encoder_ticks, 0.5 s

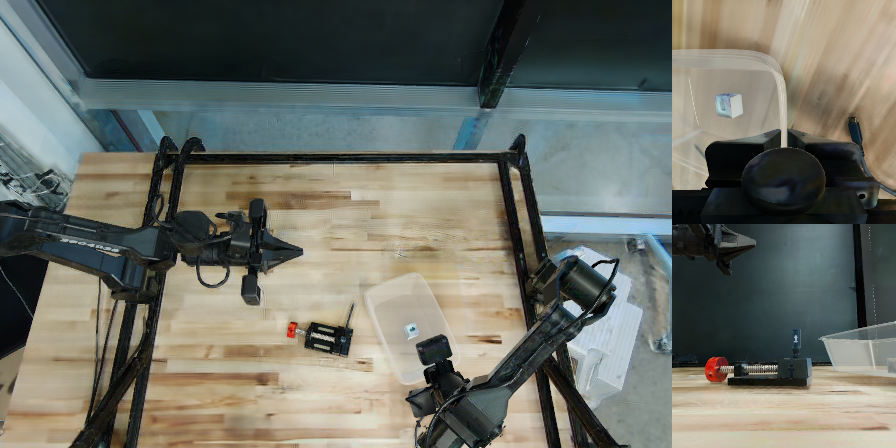R joints 46 116 84 -70 22 28, 272 191 67, 14 -40 -90, -32 85 -43, 6. Camera 468 304 1028, 0 -43 -90, -100 0 0
2576,3370,3005,1249,2304,2370,6

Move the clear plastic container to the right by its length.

2482,3239,2871,1291,2324,2268,0
